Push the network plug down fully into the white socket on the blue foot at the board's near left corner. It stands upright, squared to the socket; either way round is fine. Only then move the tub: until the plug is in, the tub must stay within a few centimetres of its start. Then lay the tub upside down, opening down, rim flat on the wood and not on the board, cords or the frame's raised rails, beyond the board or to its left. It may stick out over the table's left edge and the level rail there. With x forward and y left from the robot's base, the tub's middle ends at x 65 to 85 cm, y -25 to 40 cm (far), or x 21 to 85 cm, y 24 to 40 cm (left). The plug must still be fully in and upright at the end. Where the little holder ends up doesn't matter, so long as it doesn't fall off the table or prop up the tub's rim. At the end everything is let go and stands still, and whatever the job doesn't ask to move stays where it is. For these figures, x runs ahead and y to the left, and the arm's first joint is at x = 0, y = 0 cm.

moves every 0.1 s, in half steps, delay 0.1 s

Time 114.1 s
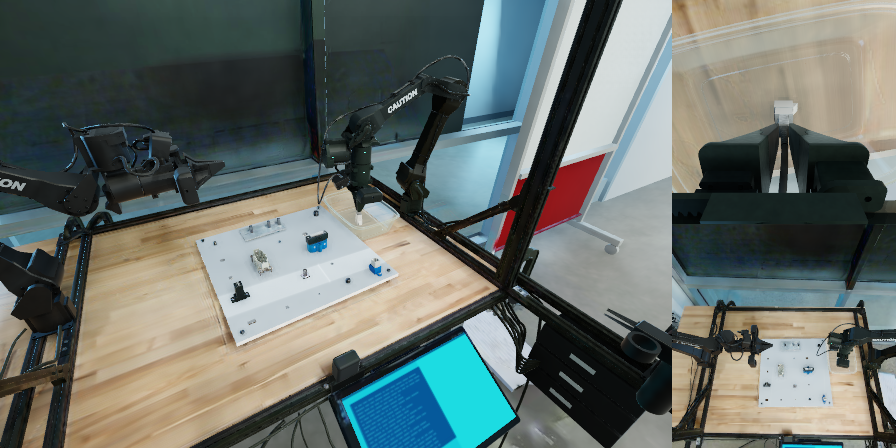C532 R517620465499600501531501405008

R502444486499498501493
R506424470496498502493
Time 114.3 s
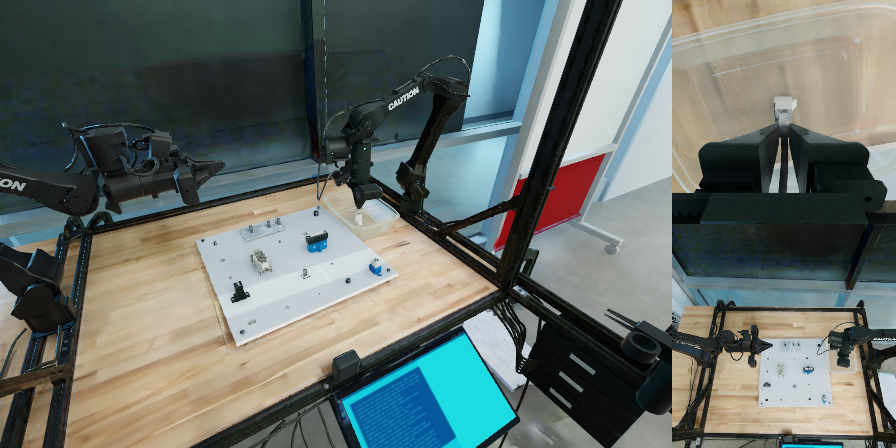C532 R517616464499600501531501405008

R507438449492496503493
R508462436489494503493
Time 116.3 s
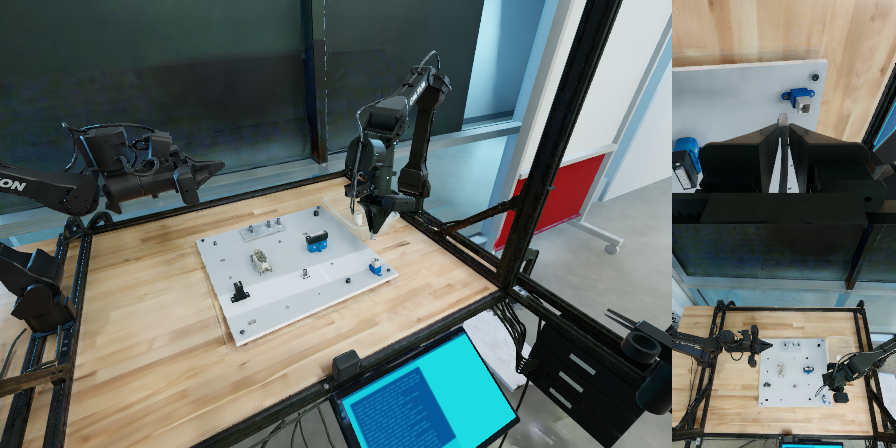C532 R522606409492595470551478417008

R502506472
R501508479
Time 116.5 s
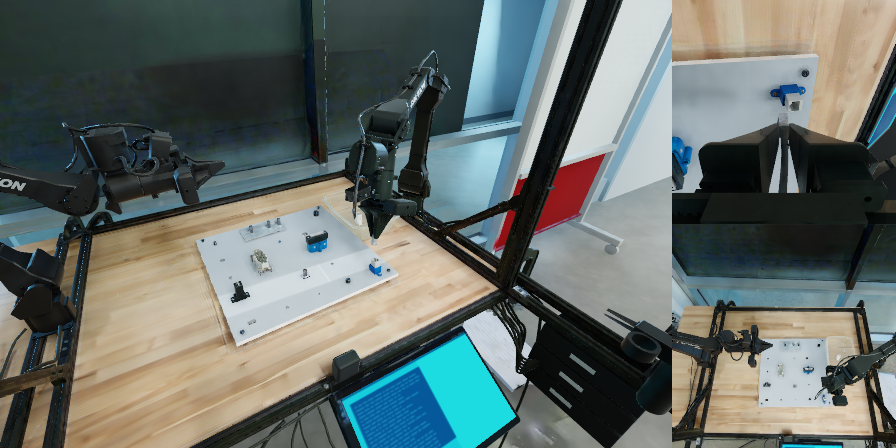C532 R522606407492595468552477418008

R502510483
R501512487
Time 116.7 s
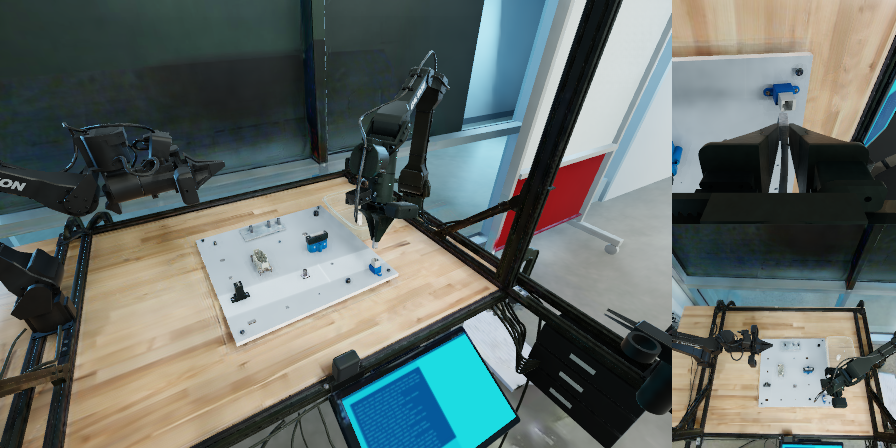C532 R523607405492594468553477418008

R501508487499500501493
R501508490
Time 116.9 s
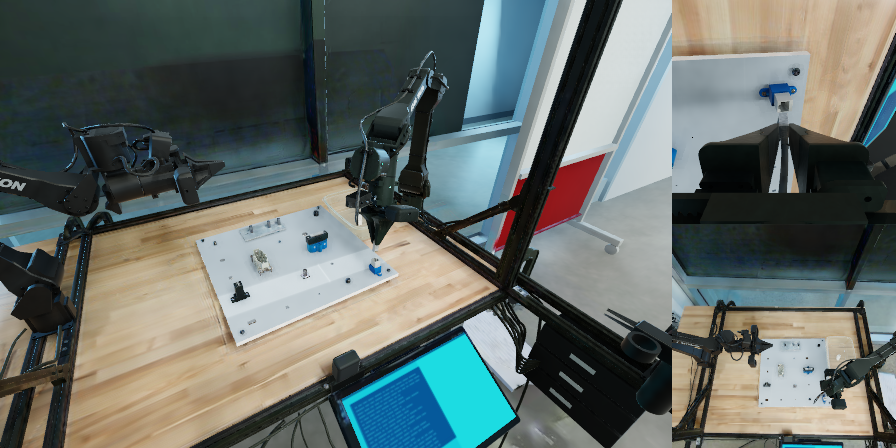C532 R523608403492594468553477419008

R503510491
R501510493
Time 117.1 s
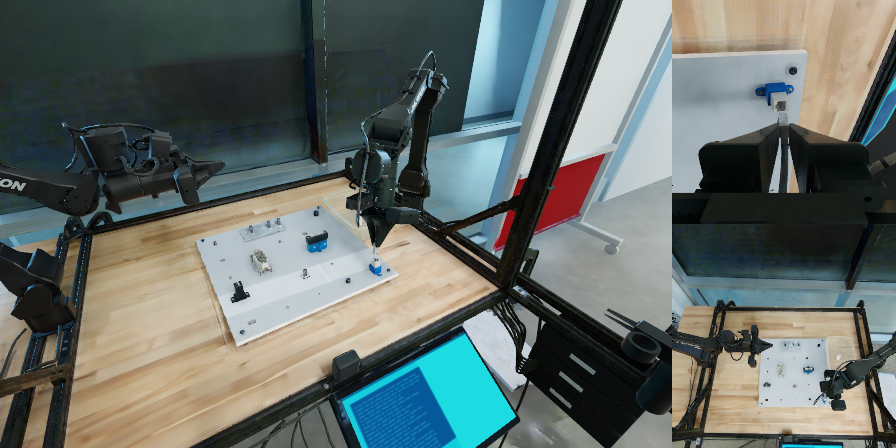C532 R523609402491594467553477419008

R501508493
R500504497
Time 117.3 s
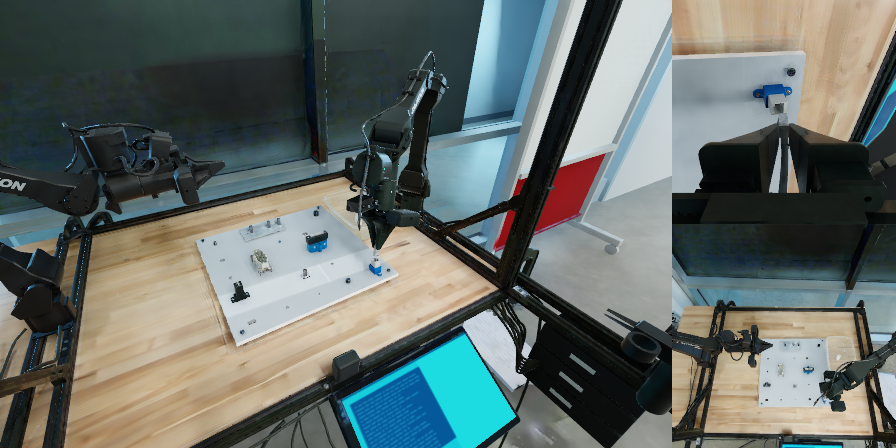C532 R523610402492594468553477419008

hold
hold
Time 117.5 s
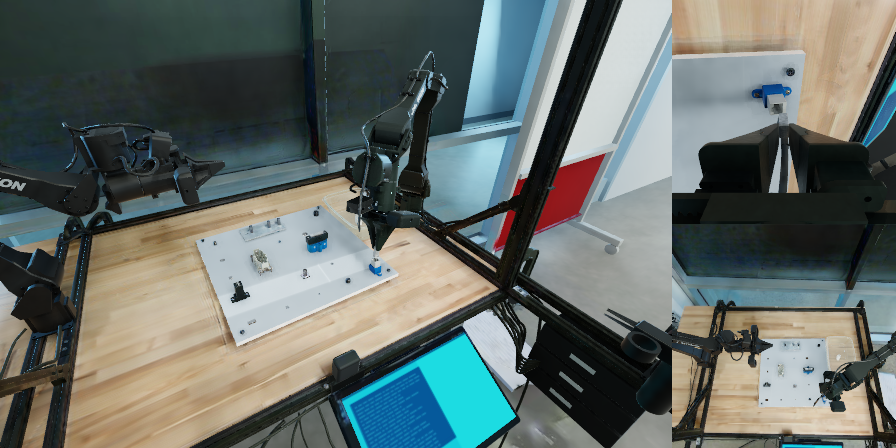C532 R523610401492594468553477419008

hold
R500510500
R500518503500500497493
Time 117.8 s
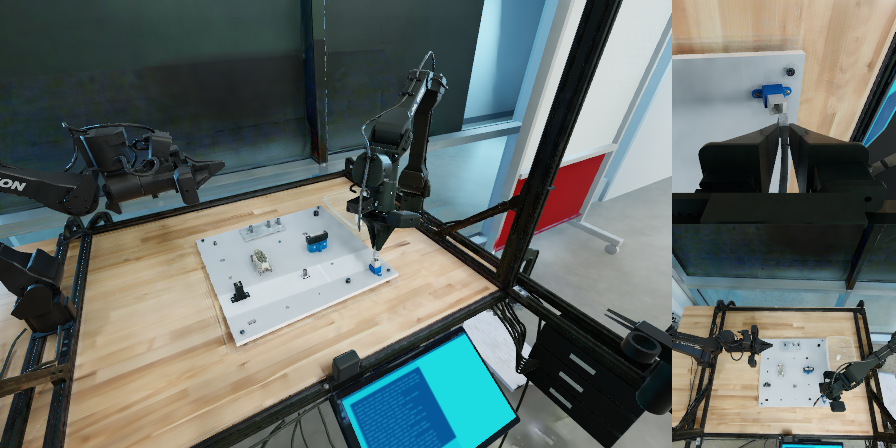C532 R523610401491594467553477419008

R500520503
R500516500
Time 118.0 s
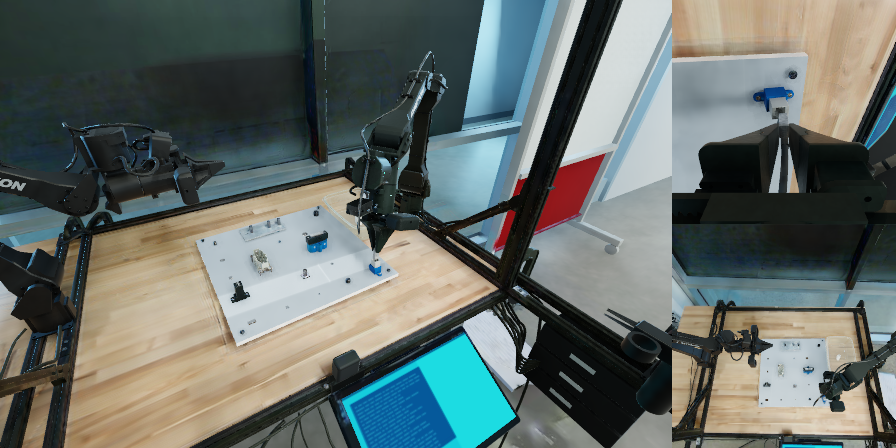C532 R522612402492594468552476418008

R502514504
R503508508
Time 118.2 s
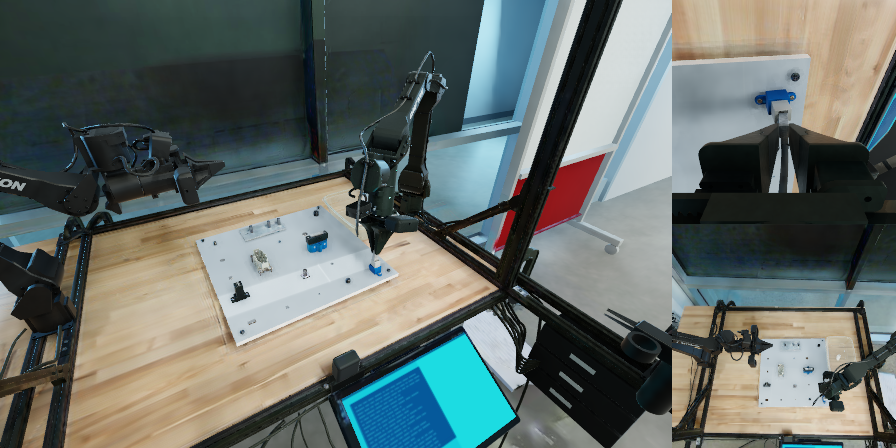C532 R523613402492594467553476418008

R505508513
R506508514
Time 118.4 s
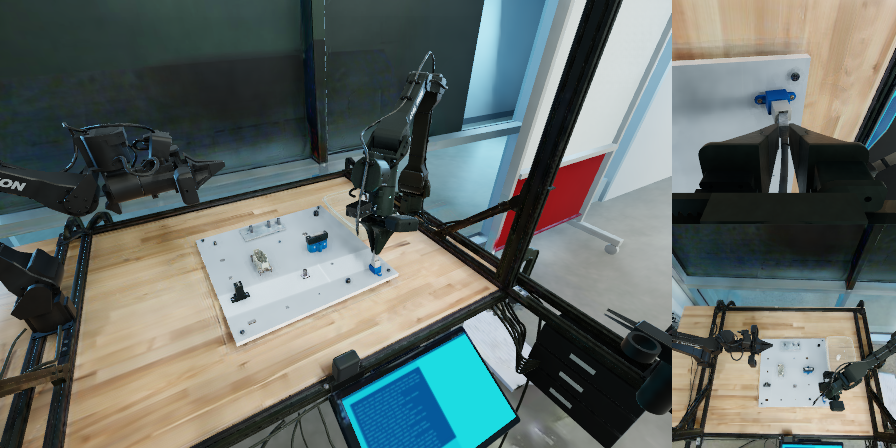C532 R523613402491594466553475419008

R503506508517502497493
R503506503532504495493
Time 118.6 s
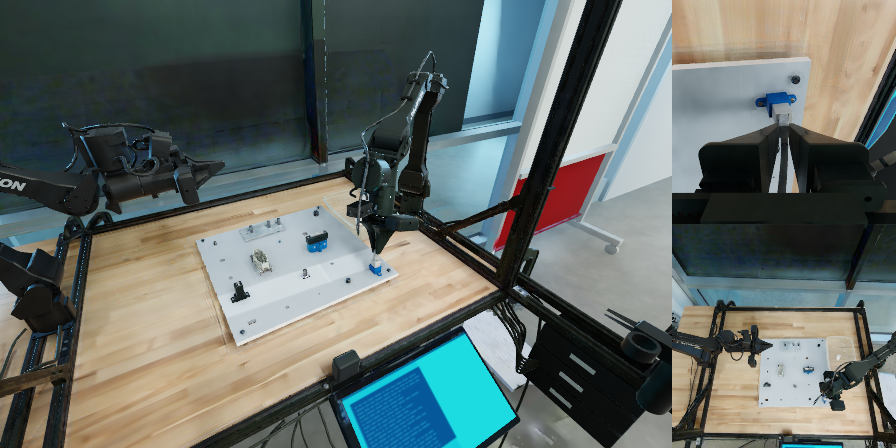C532 R523613402492594468553477418008

R501504499539502493493
R500506497538504492493
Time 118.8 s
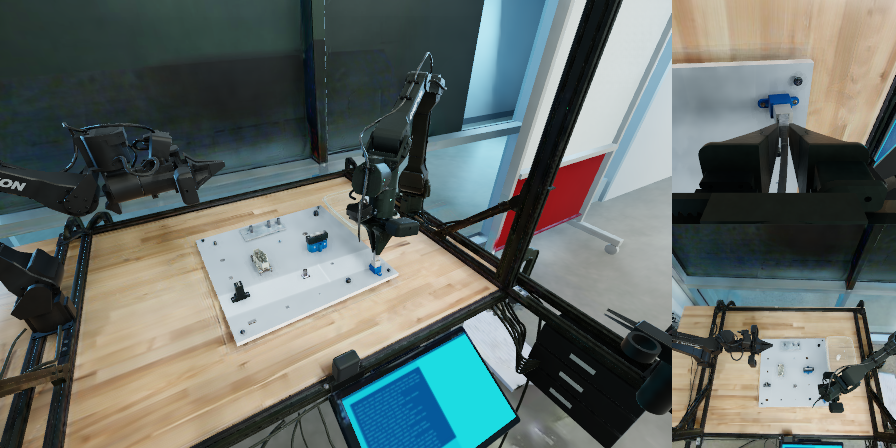C532 R523613402494598481551487415008

R500508497531502493493
R500506497523500496493
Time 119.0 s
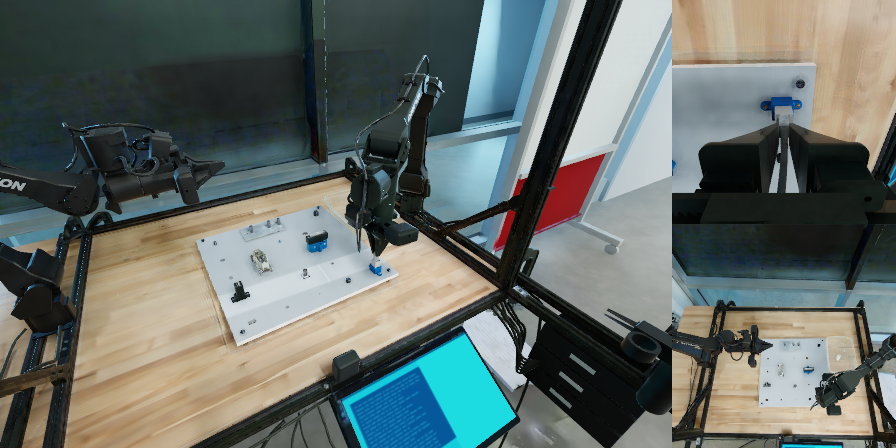C532 R523613402496599490551494414008

R499504499513500498493
R498502496
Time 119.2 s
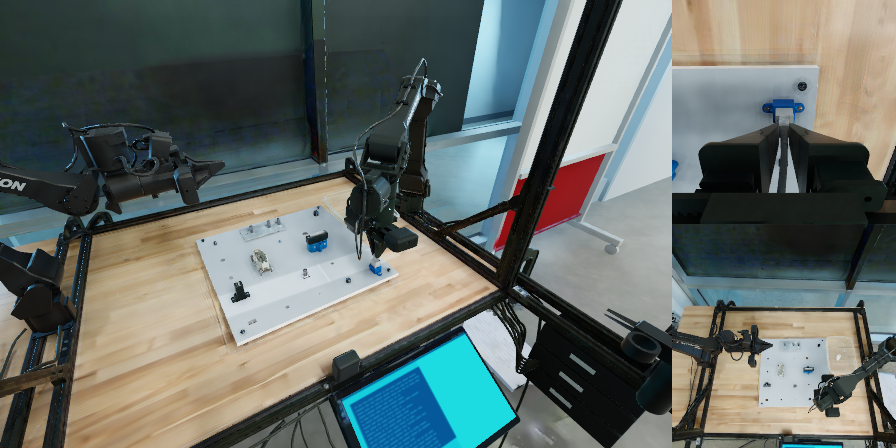C532 R523614401497600498551500414008

hold
hold
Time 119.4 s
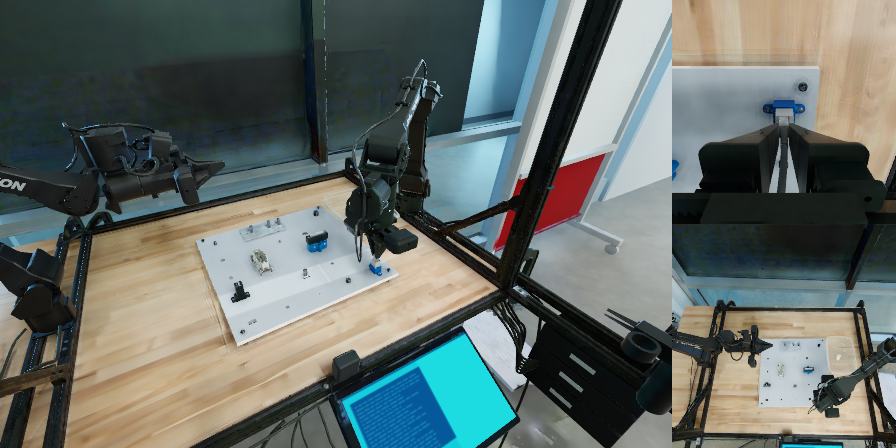C532 R523614401498600499551500414008

hold
hold
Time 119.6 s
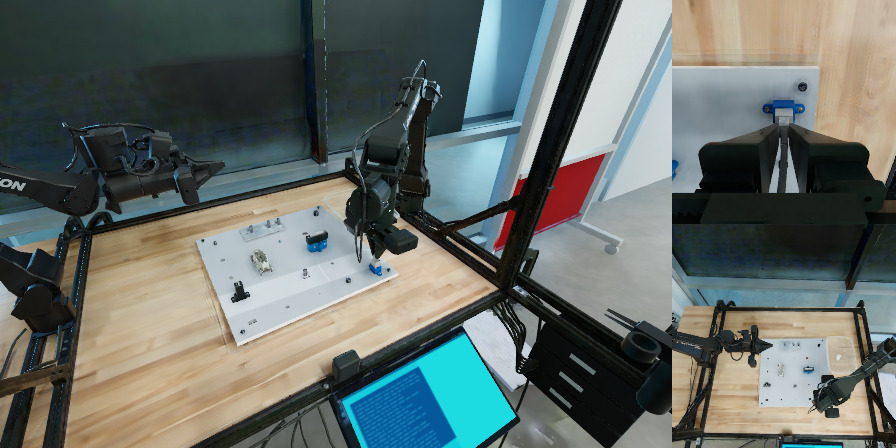C532 R523614401498600499551500414008

R499506501
R499510501
R500510500
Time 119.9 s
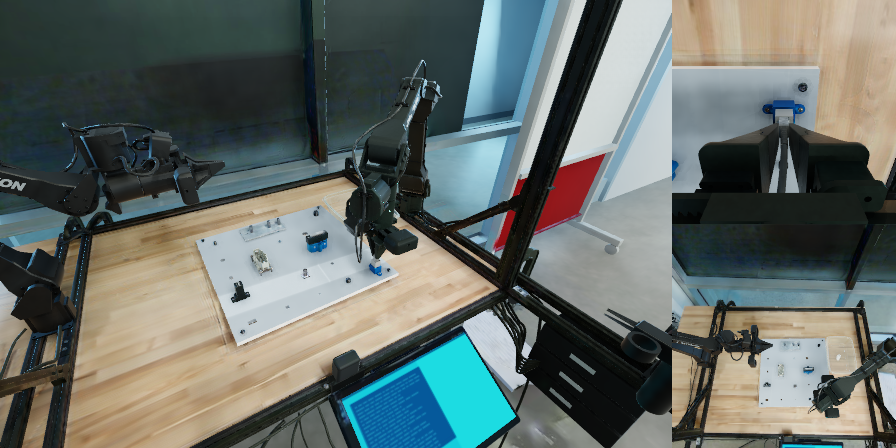C532 R523615401498600499551500414008

R501510501
R500510500
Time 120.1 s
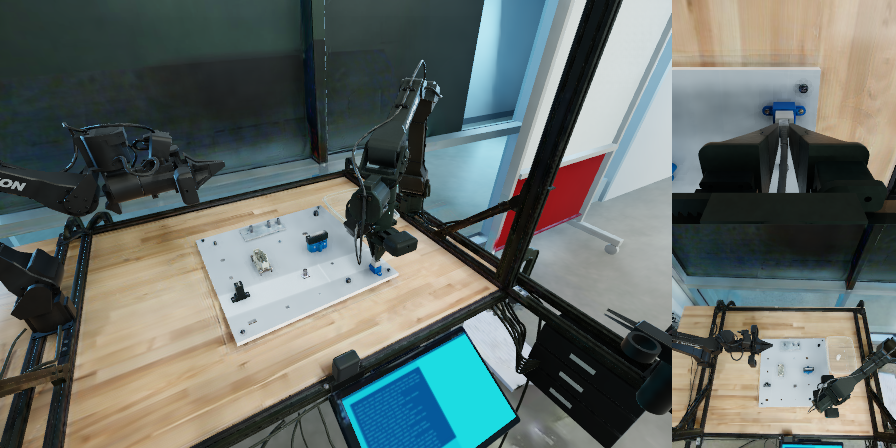C532 R523615401498600499551500414008

R500510500
R500502500
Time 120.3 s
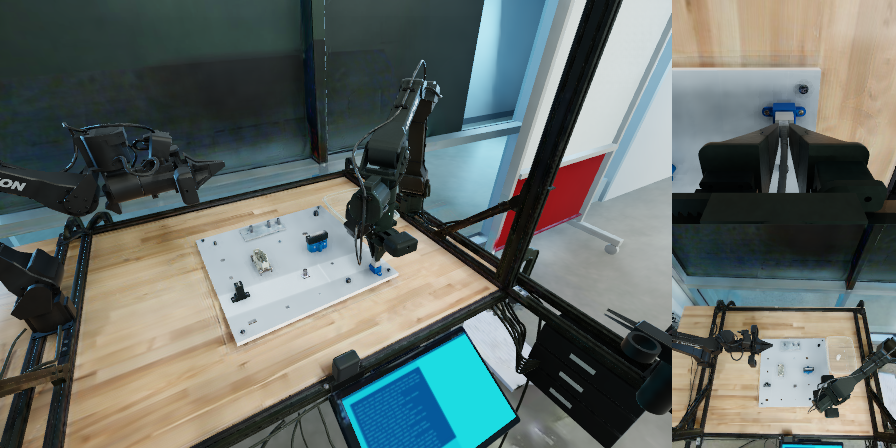C532 R523616401497600499551500414008

R501498501
R501500501500500500525
R500502500500500500525
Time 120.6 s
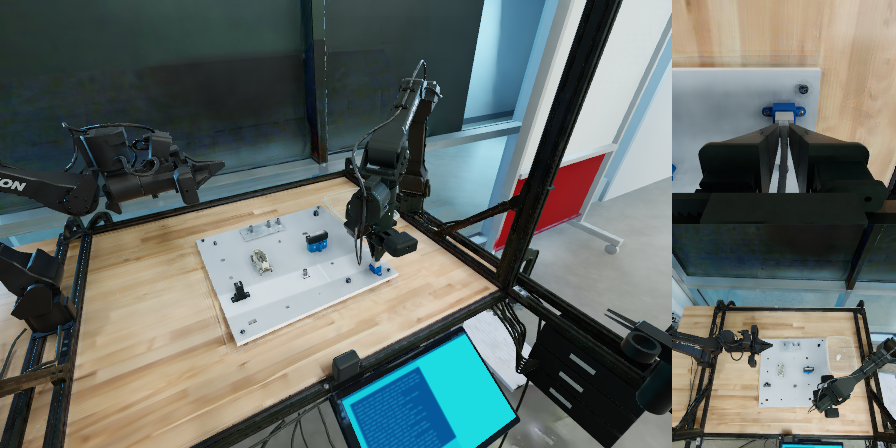C532 R523616401497600499551500414011

R500502500500500500520
R500500500500500500505
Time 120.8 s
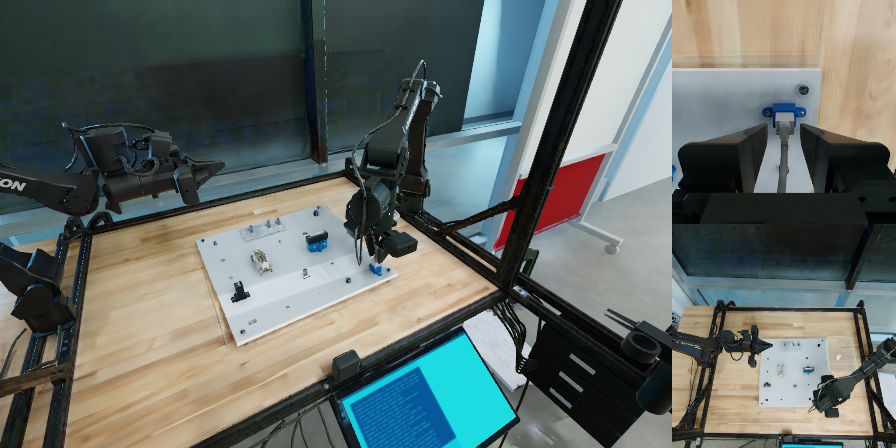C532 R523616401497600499551500414031

hold
hold
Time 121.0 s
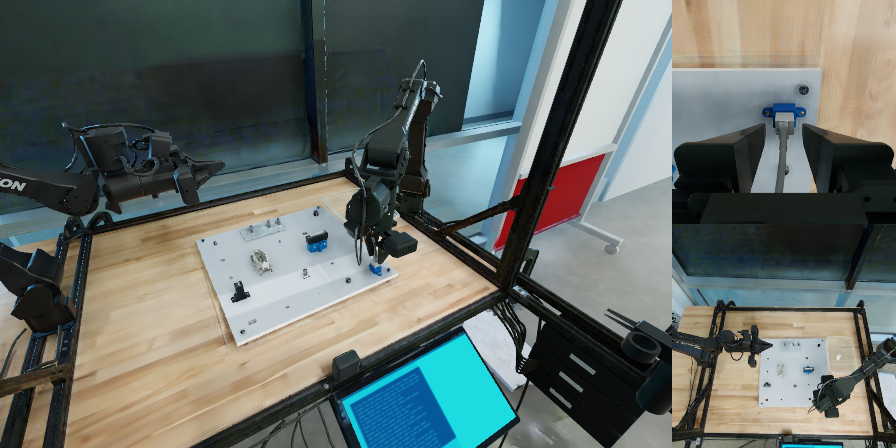C532 R523616401497600499551500414031

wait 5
R510484507500500500505
R520464513500500500505
R536460523500500500505
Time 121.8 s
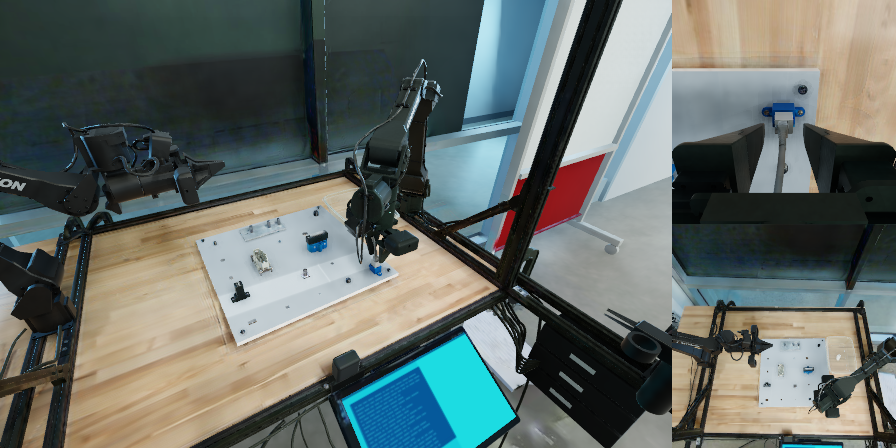C532 R525613402497600499551500414035

R549464532
R542474528
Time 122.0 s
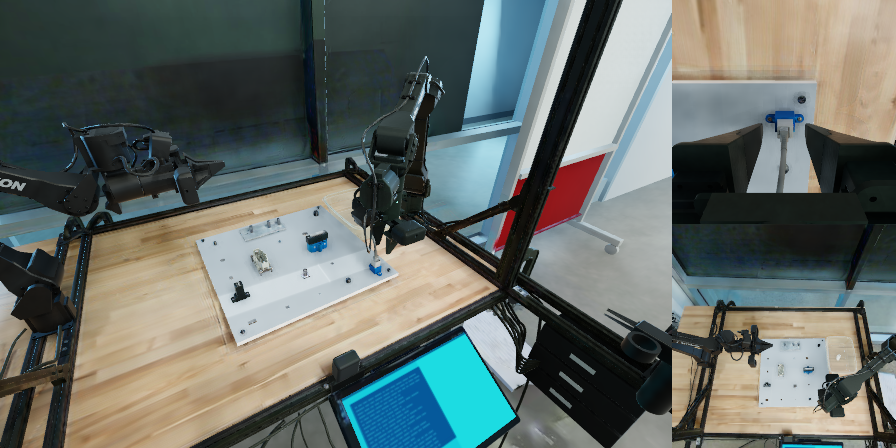C532 R528610405498600499551500414037

R528484546509502503500
R519488564516502507500
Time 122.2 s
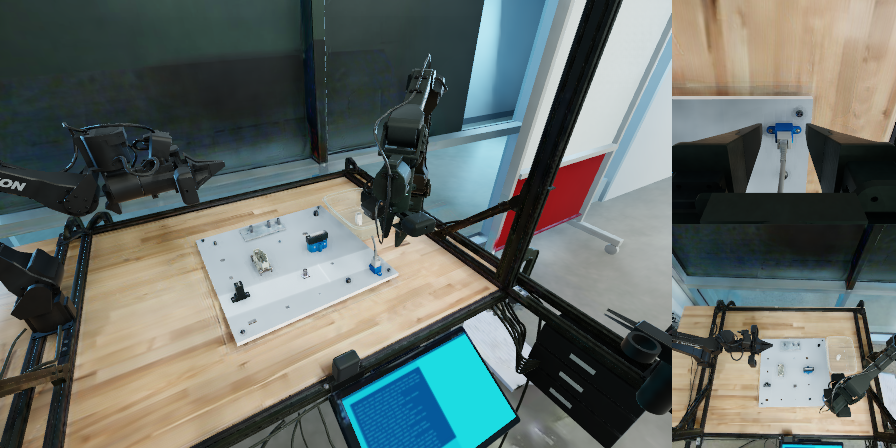C532 R532607408497600499551501414037

R512492552513502507500
R500496552517502508500
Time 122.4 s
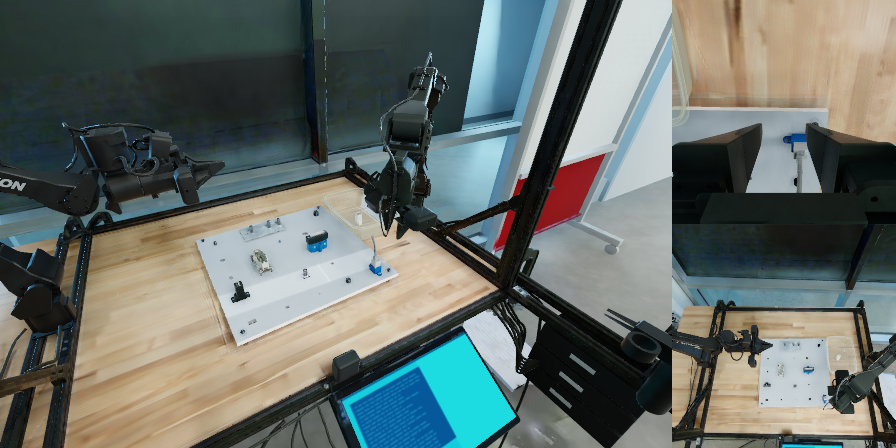C532 R534606416494600507550509414037

R489498564522504512500
R489500553519502509500
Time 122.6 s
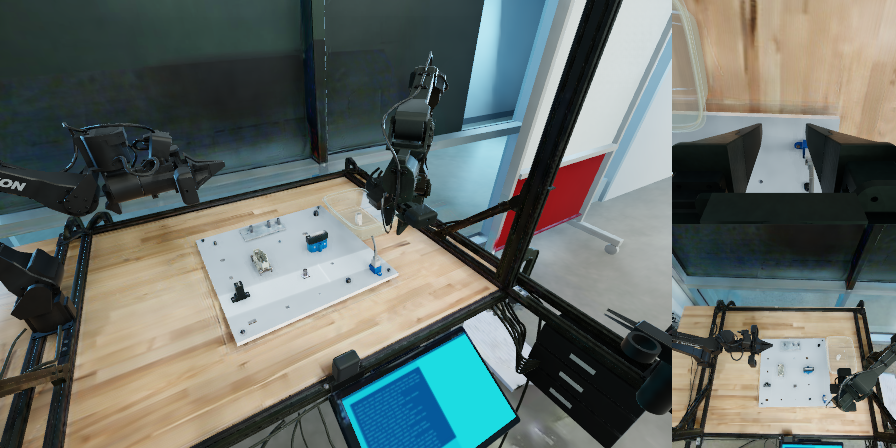C532 R534605421491599513549516414037

R493508554517502508500
R496512557516502509500
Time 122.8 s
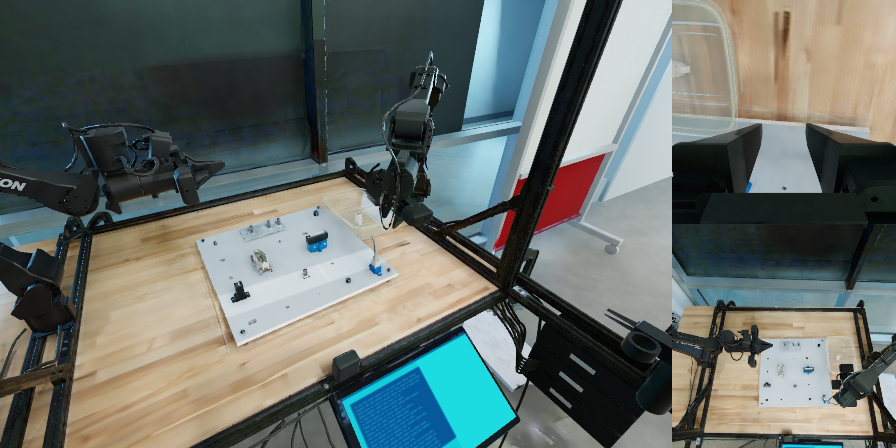C532 R533605425489598518548521415037

R498512558516504509500
R497506533509502505500
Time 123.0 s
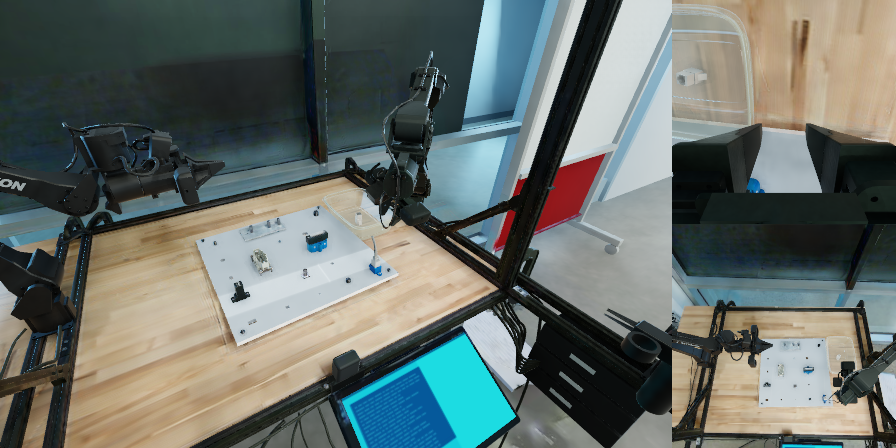C532 R533606430486596523547527416037

R498512523506502503500
R499518524506500503500
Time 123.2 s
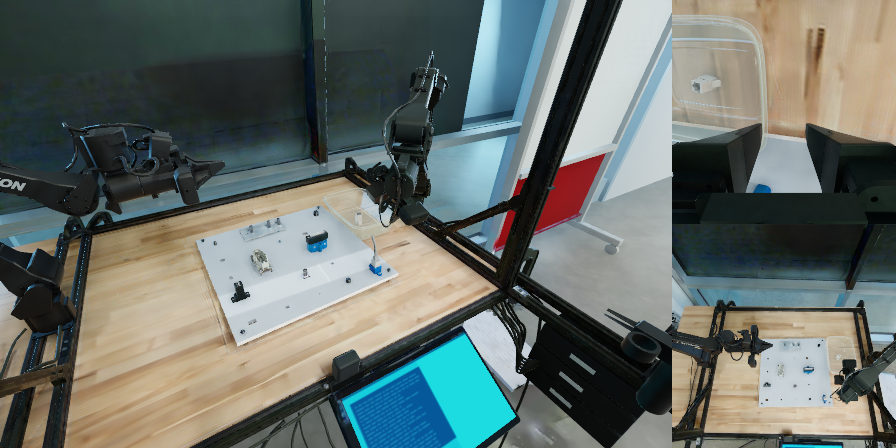C532 R533607434485595526546530416037

R499518524506500503500
R499514518504500501500
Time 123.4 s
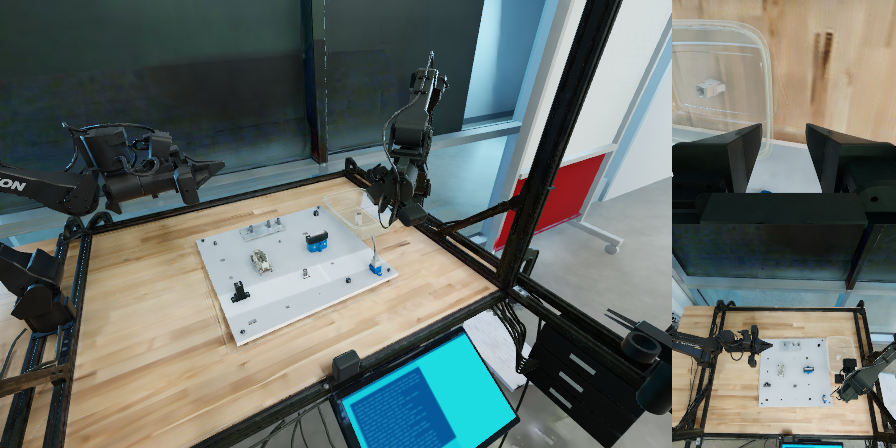C532 R533609436484595528545532417037

R498510514504500501500
R499508513
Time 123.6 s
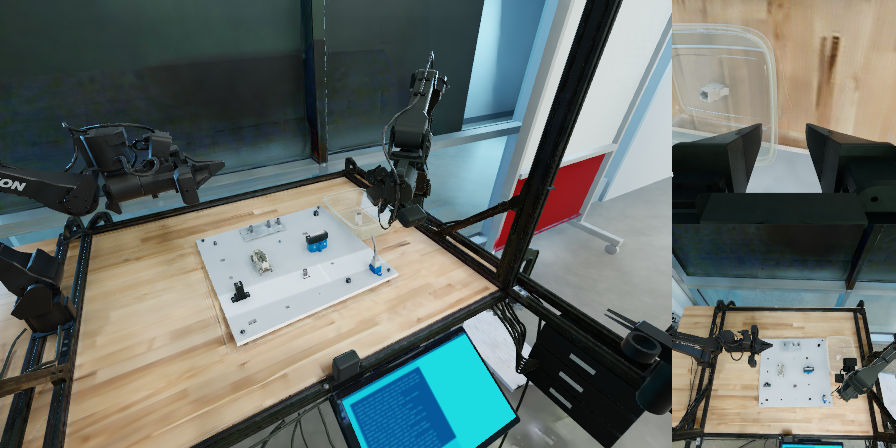C532 R533610438484594530545534417037

R500508511503500503500
R500508511
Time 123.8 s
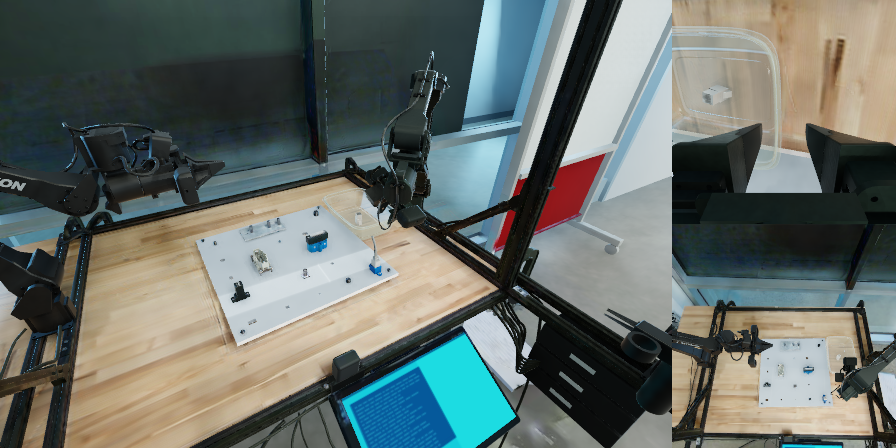C532 R533611439483594531545535418037

R499506510503502503500
R499506510
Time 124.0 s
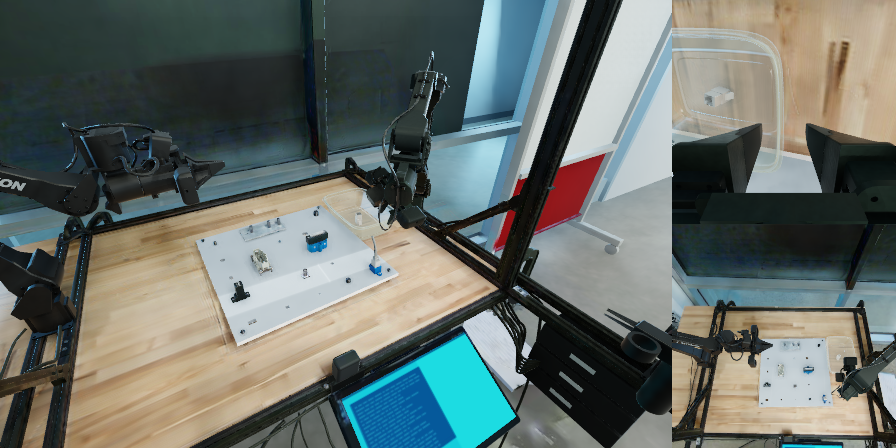C532 R533611440482593531545536418037

R497504506
hold
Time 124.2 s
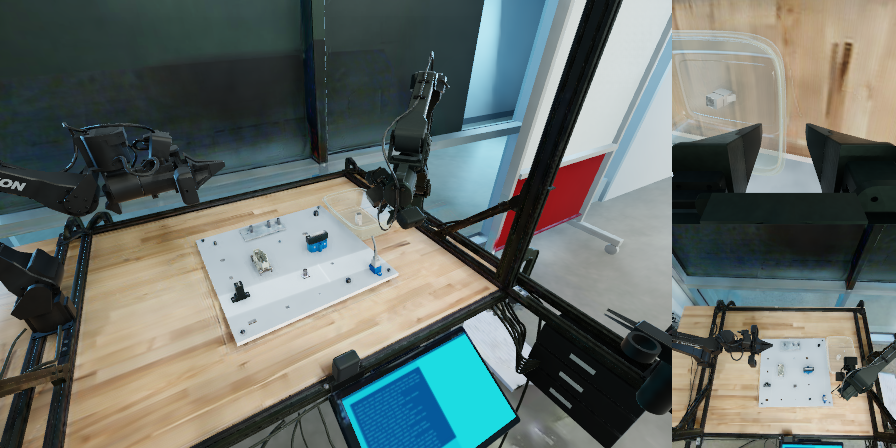C532 R533612441482593532544537418037

hold
hold
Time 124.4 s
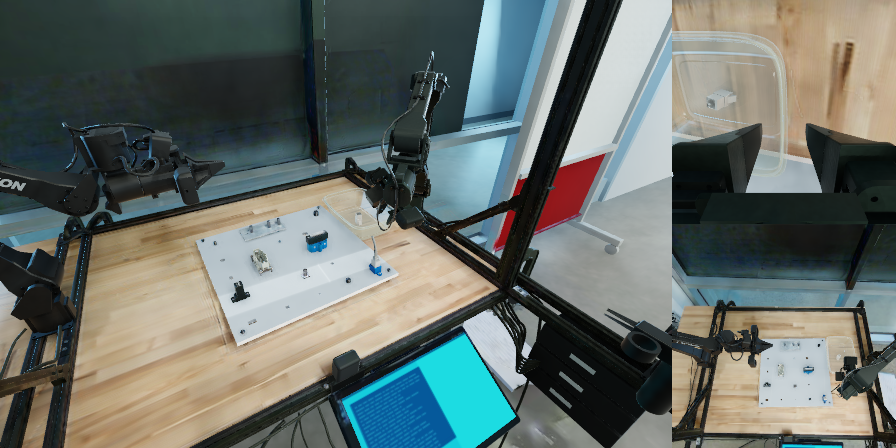C532 R533612441482593532544536418037

hold
R497518506500500500489
